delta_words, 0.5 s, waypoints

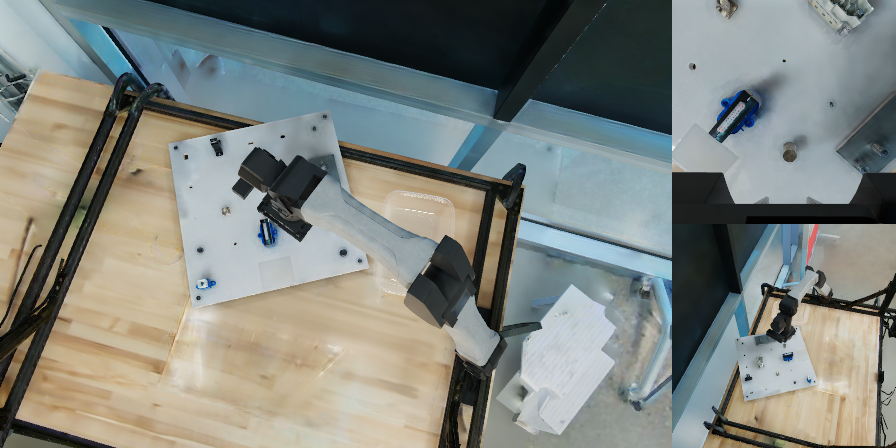R -54 838 208, -14 98 10, 58 0 82, 34. Camera 945, 0 97 25, 100 0 0

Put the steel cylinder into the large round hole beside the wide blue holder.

done
